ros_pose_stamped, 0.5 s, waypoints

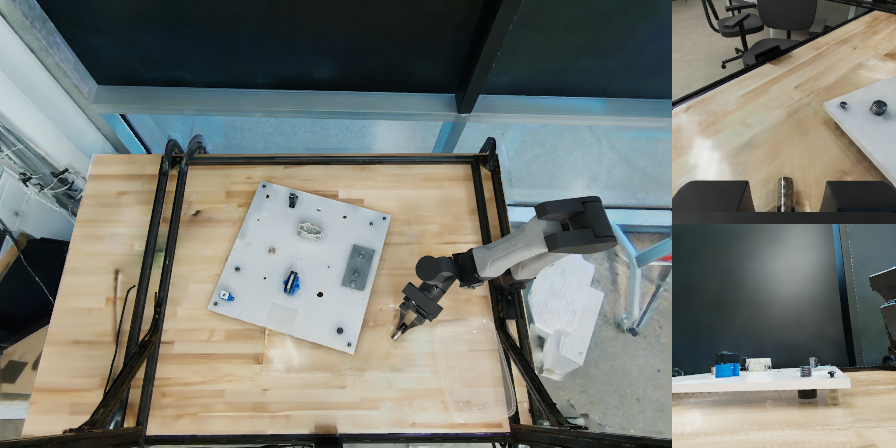R 275 122 20, 58 68 -45, 74 -67 -4, 13. Camera 448 294 1081, -1 -39 -92, -100 0 1
pose: {position: {x: 0.2750, y: 0.1219, z: 0.0201}, orientation: {x: -0.783, y: -0.337, z: -0.469, w: 0.231}}
gripper: {position: 0.0128}

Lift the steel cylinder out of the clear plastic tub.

pose: {position: {x: 0.2757, y: 0.1223, z: 0.0120}, orientation: {x: -0.768, y: -0.347, z: -0.488, w: 0.228}}
gripper: {position: 0.0000}
